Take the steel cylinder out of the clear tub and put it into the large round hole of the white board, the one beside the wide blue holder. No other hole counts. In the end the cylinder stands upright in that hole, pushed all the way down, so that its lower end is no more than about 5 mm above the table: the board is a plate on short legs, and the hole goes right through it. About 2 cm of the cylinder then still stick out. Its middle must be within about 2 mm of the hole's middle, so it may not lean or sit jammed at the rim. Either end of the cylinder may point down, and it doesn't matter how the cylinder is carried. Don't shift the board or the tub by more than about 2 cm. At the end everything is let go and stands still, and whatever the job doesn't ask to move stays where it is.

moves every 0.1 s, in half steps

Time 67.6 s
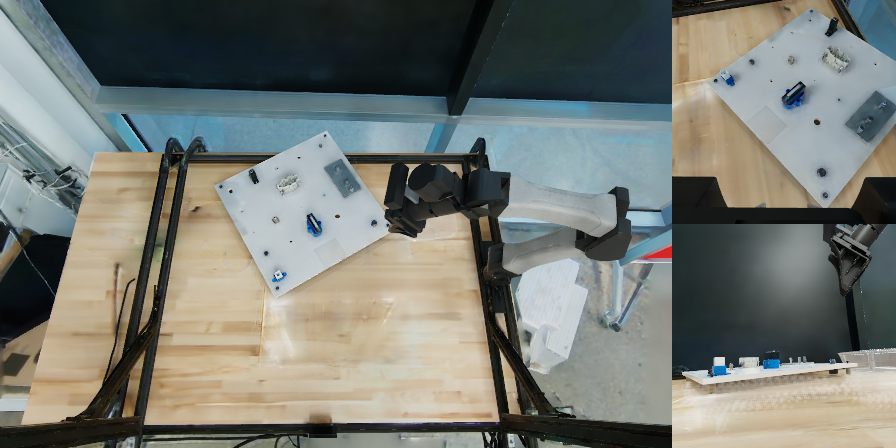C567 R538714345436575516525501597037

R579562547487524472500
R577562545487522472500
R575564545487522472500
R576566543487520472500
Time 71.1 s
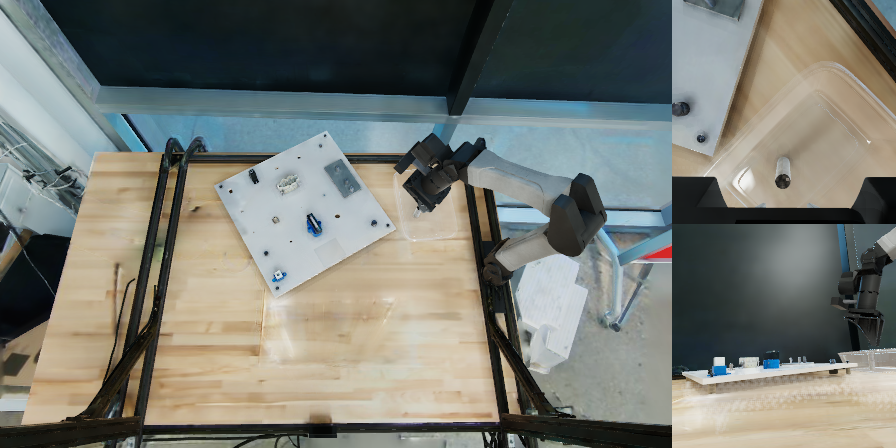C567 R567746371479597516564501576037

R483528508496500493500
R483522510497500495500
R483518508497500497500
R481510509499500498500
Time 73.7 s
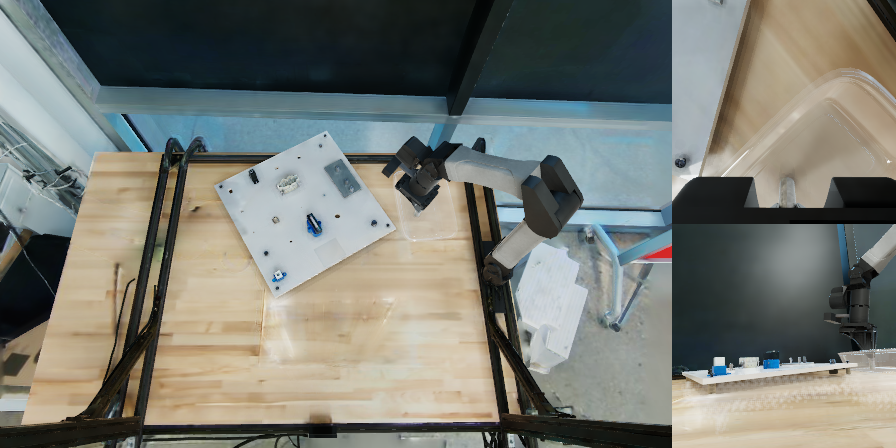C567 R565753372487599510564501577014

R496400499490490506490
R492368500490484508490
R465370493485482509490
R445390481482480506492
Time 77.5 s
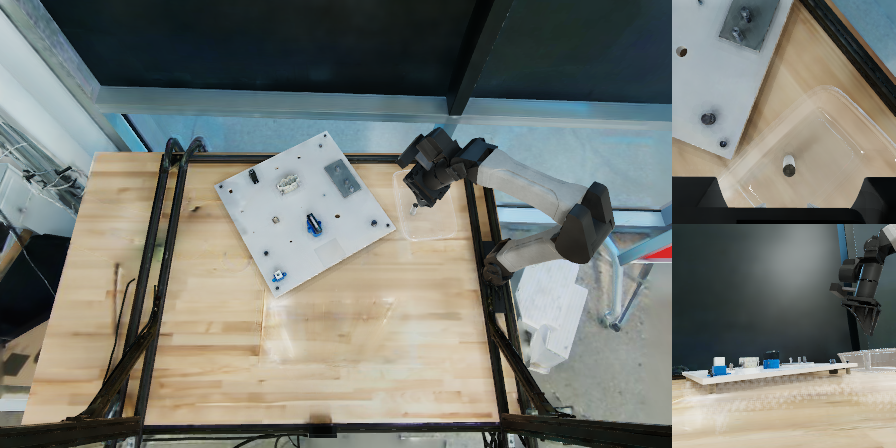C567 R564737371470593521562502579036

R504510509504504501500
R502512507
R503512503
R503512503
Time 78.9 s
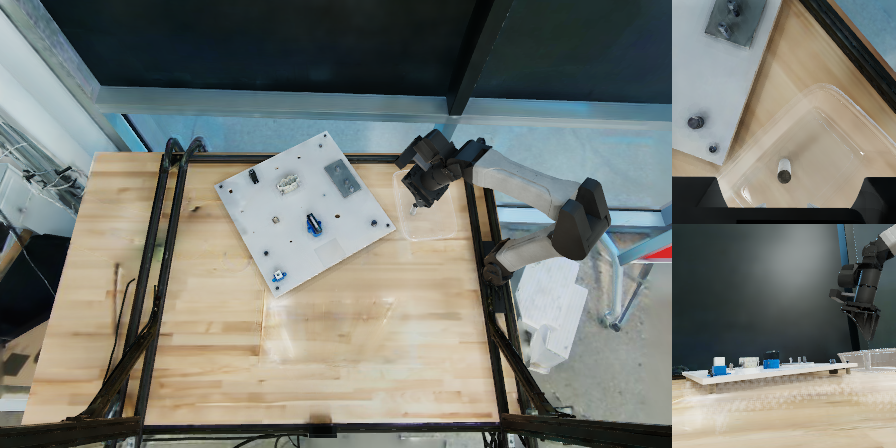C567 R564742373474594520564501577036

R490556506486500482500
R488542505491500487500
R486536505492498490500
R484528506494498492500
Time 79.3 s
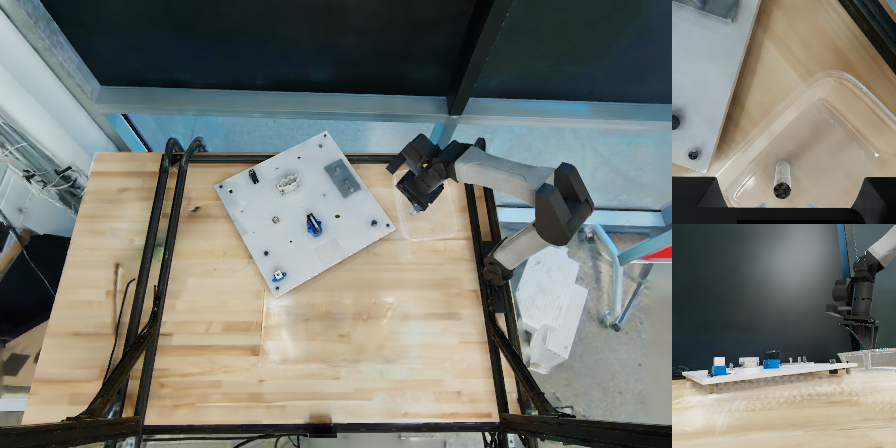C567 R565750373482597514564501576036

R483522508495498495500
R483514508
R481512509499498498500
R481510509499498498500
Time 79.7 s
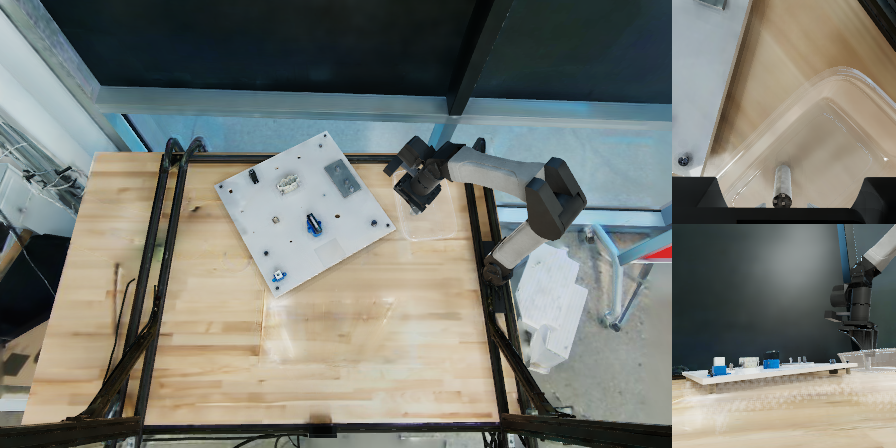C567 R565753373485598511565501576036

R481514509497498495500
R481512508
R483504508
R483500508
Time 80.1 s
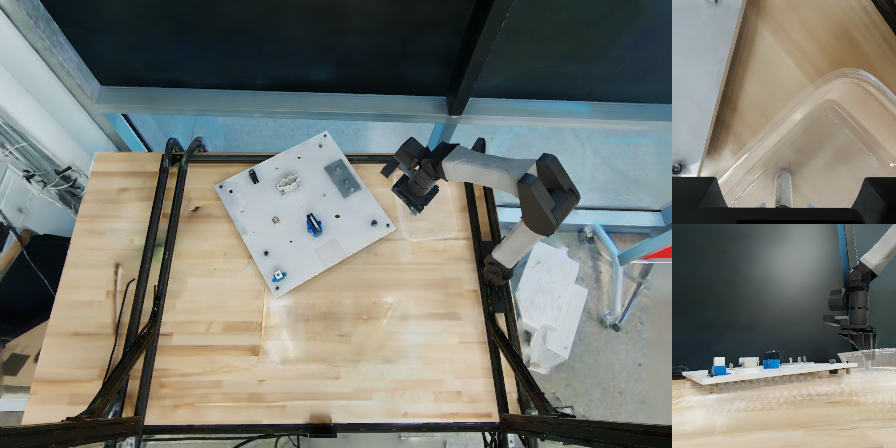C567 R564755373487599510565501576036

R483498508
R483498508
R484498506
R486498507
R488498505
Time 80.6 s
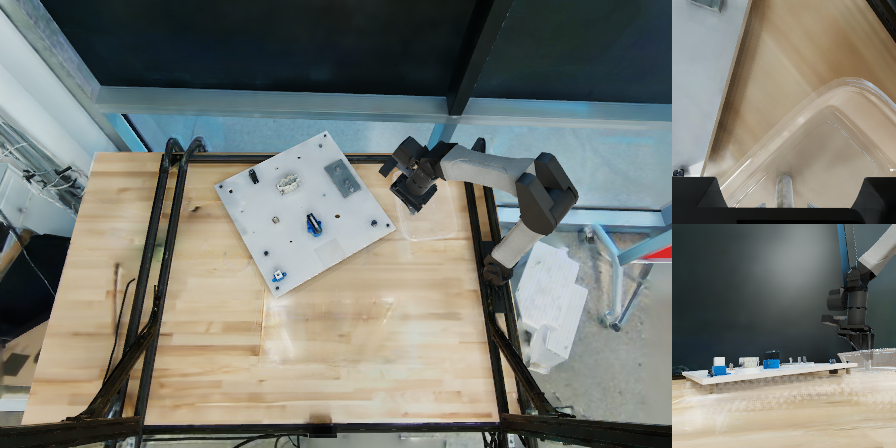C567 R563755374487599510564500577036

R493498502
hold
hold
hold
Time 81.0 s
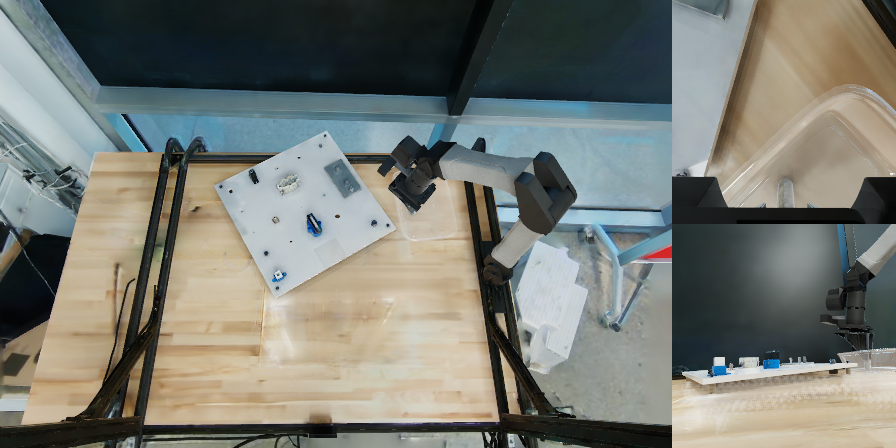C567 R562755374487599511564500577036

hold
R502500499498500499464
R502500499498500499464
R502500499498500499478
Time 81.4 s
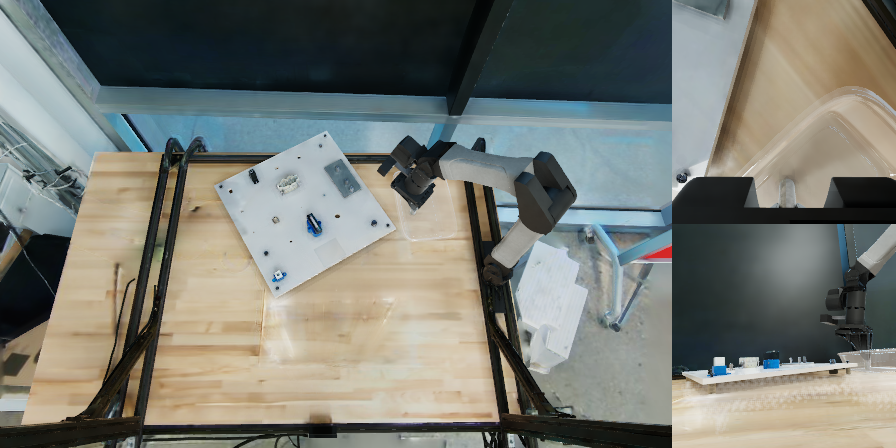C567 R562755374487599510564501577014

R502500499498498499488
R502500499498498499488
R502500499498500499488
R502472499496496501490
R502444499493494502490
R496406499492488506490
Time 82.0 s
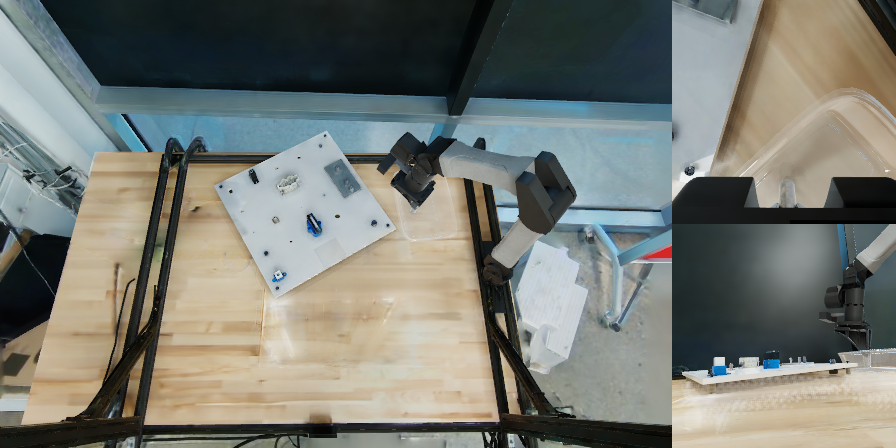C567 R561751374487599509563502578014

R495380497490486508490
R472380489485482509490
R452388479483482508490
R435432471481482503490
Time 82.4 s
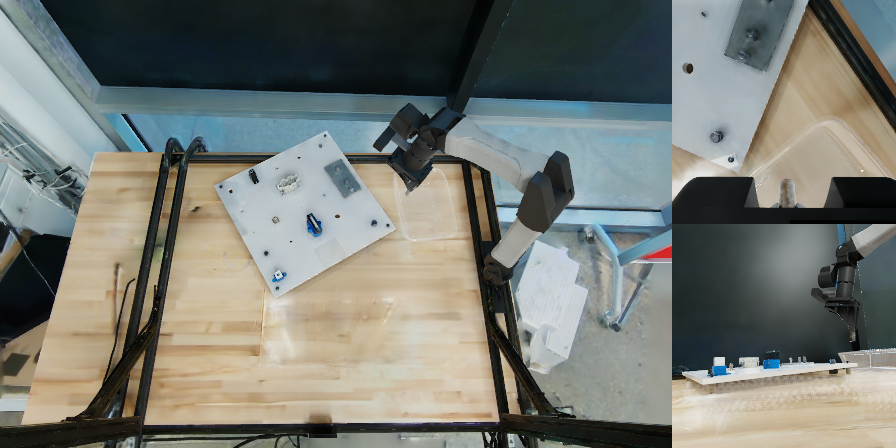C567 R553731378479597507558507581014

R429476465478482498490
R432502461476486496490
R430506469480488499490
R423498478484492504490
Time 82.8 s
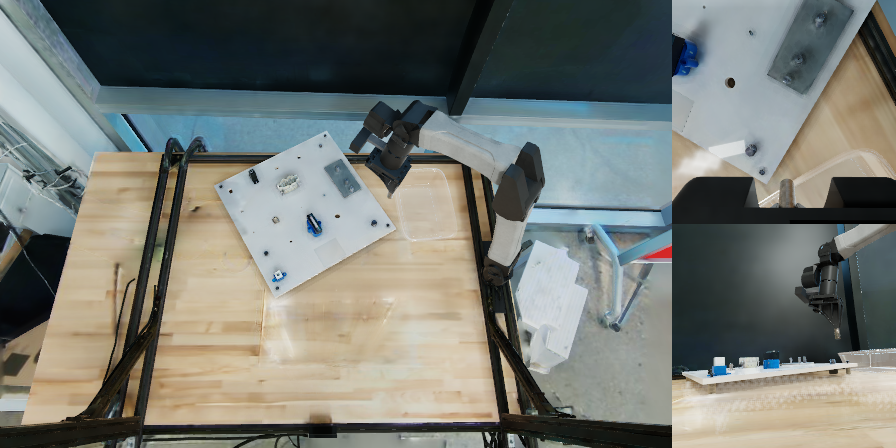C567 R541730375480598496550514586014

R418494481486492507490
R414496480486492507490
R414502480486492507490
R419504479486492505490
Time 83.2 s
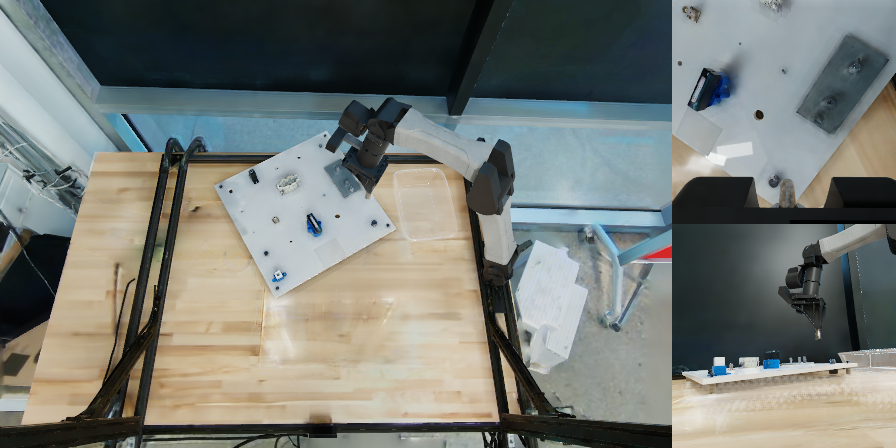C567 R526731375476597491545519587014

R427516479484492504490
R437524479485494502490
R451528481487494503490
R461526482487496501490
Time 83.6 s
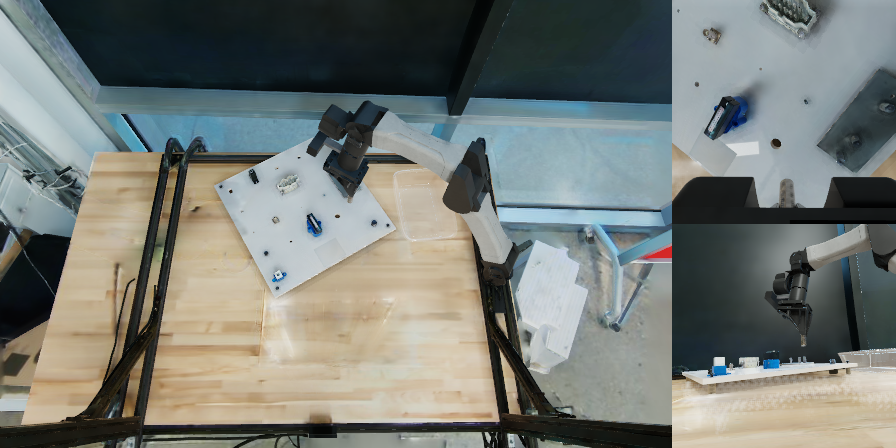C567 R515735374475596486541524588014

R469516484491496502490
R475514485493496504490
R481514487493498502490
R485516488493498502490
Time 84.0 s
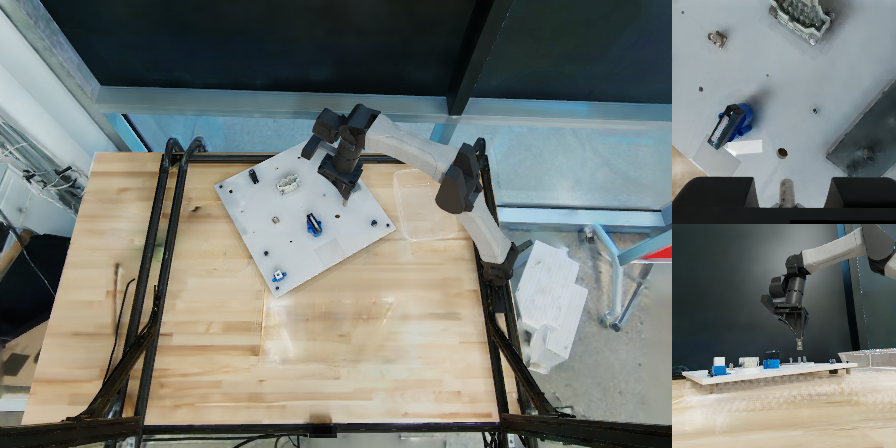C567 R512737373475595483539526588014

R484522490493498502490
R482520491495496505490
R482520491495496505490
R479522492497496505490
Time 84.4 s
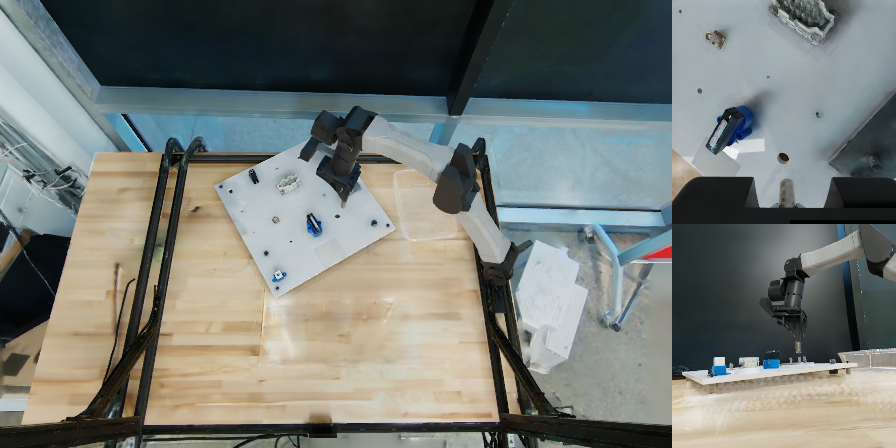C567 R511739373475595481539528588014

R484520492497496505490
R486514492
R490510491
R492510492
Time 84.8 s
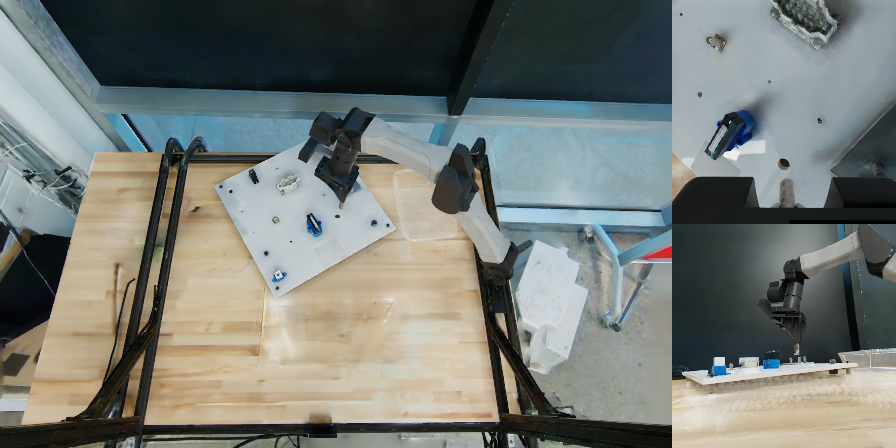C567 R510740373474595481538528588014

R494510492
R494510490
R496508493
R495504495
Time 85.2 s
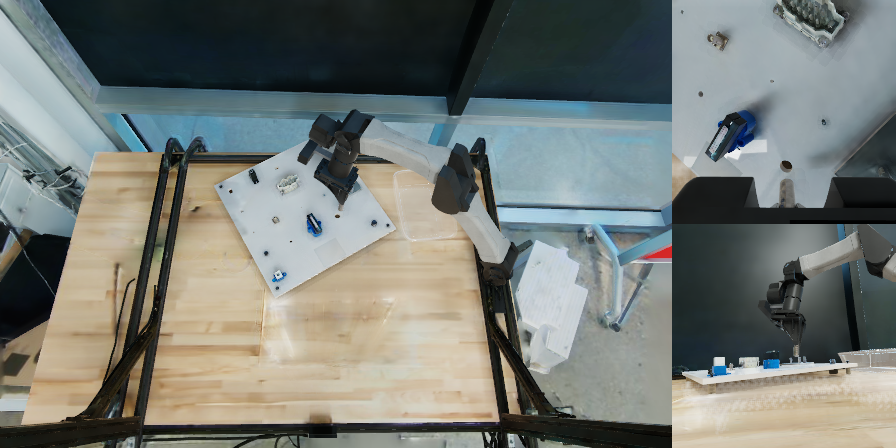C567 R510742372474594480538529588014

R496500499
hold
hold
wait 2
R499510496
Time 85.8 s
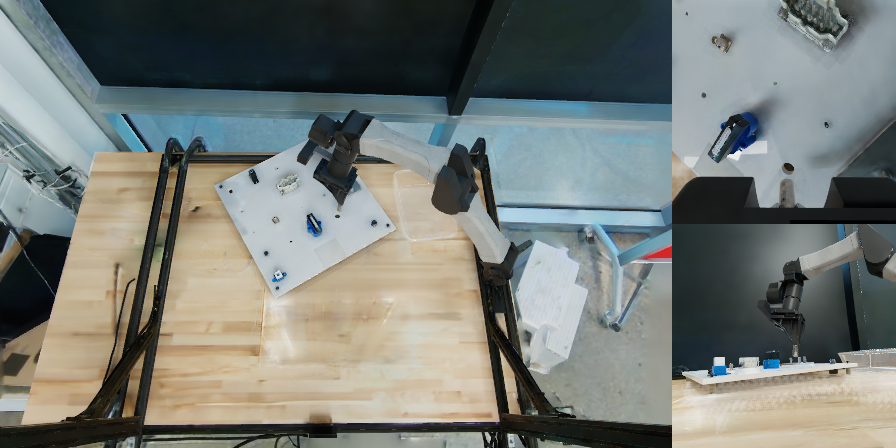C567 R509742372473594479537530588014

R496516491
R495520488
R490514489
R487510493
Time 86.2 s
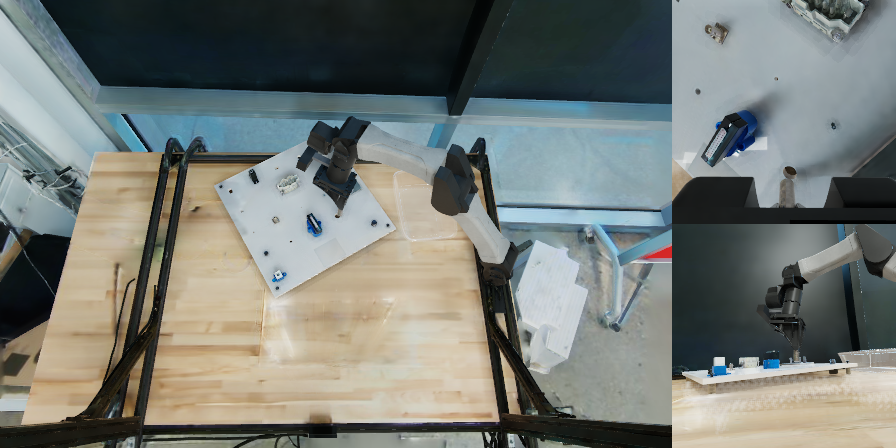C567 R509746370475594478536530588014

R490502497
R494504500
R496504501
R496502501
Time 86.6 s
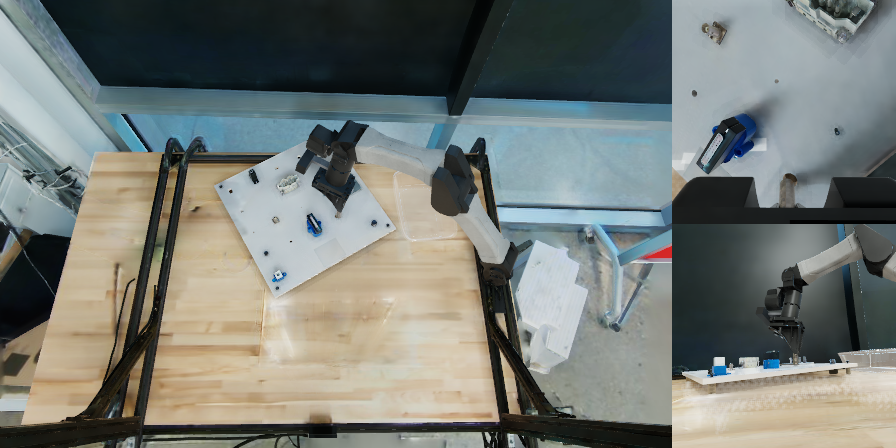C567 R509748369475594478535530589014

R496498501
R498496501
R500496500
R502494501
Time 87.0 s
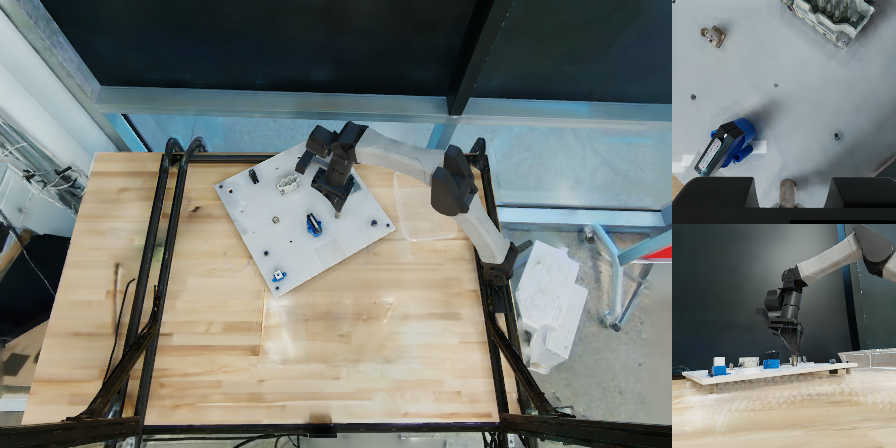C567 R508749370473594479535530589014

R502492499
R502492499
R502492499
R502492499
R502492499
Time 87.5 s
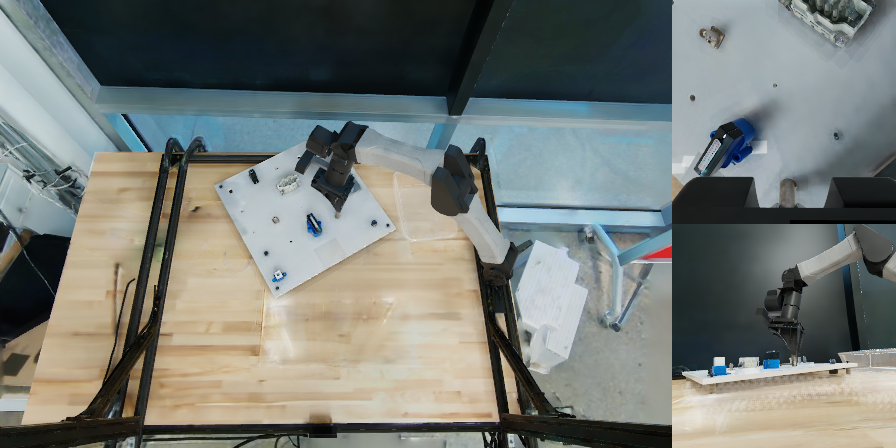C567 R508749370474594479536530588014

R502492499
R502492499
R502492499
R502492499
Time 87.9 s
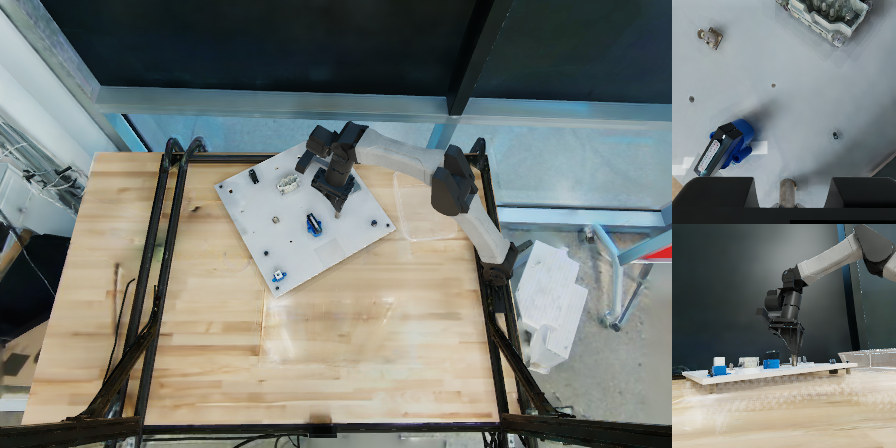C567 R508749370473594479537530588014

R502494499
R502494499
R502494501
R501496502
R501496502
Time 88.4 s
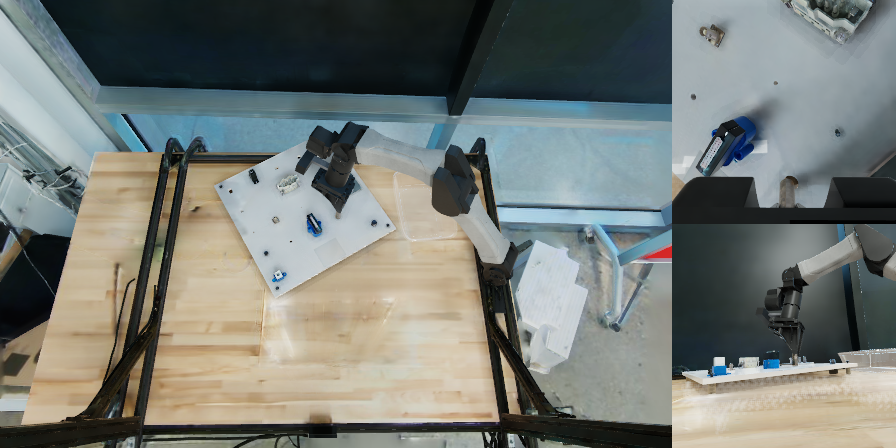C567 R508749369474594479537530588014

R499496504
R499498504
R499498504
R499498504
R499498504
R497498503
R497500503
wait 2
R497504503
R499510504
R499514504
R499518504
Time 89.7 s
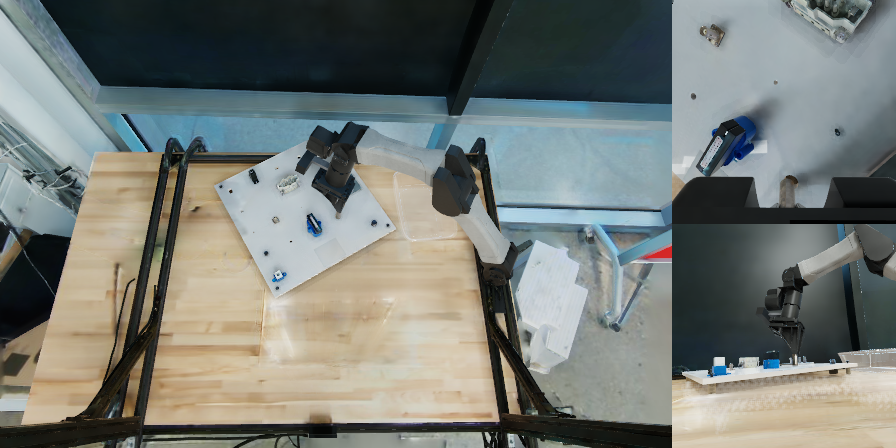C567 R508748369474594479537530588014

R498516501
R498514499
R498514499
R499514502
R499514502
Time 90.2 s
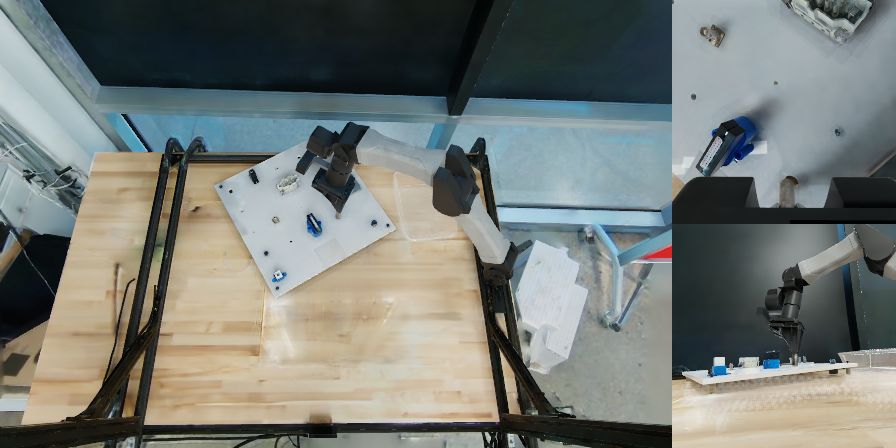C567 R508749369474594479537530588014

R499514502
R498514499
R498514499
R499514502
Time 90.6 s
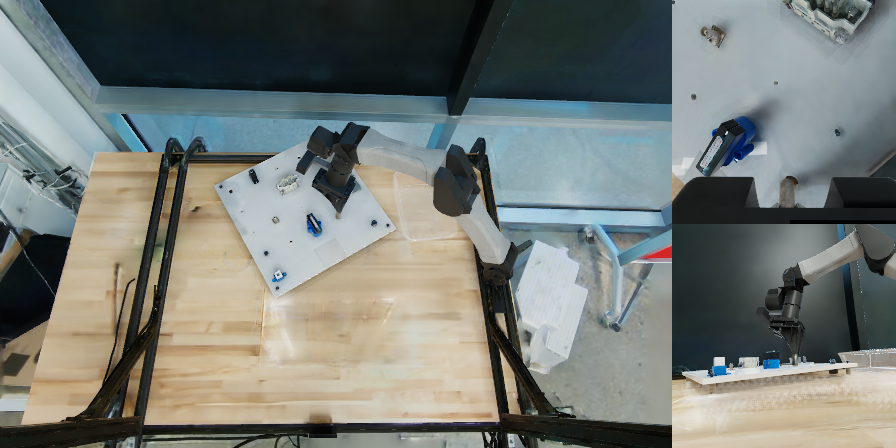C567 R508749369473594480537530588014

R499514502
R499514502
R497506505
R495498511
R497500512
R499502512
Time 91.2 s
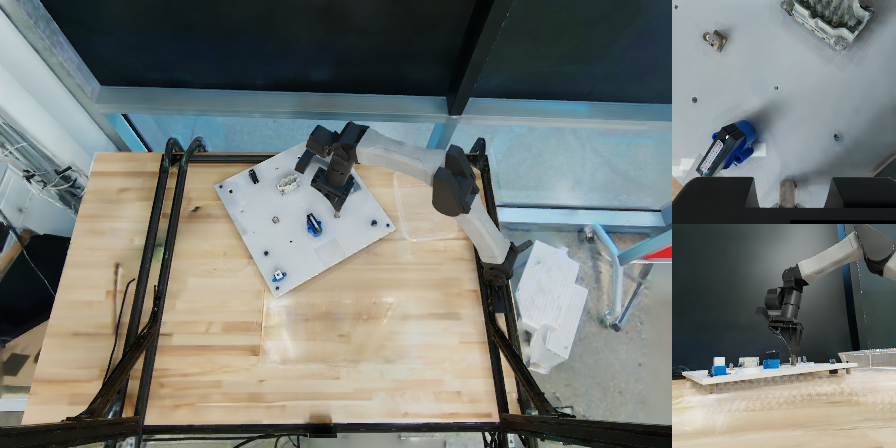C567 R507748370472594480536529589014

R506506510
R506508510
R506506510
R506508510
R504508507
R504508507
R504508507
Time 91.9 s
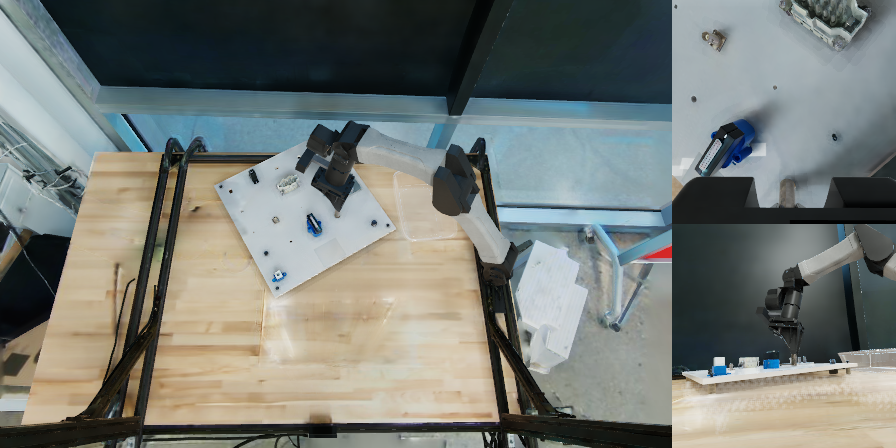C567 R508748370472594479536530589014

R504506507
R502506507
R500504506
R501498504
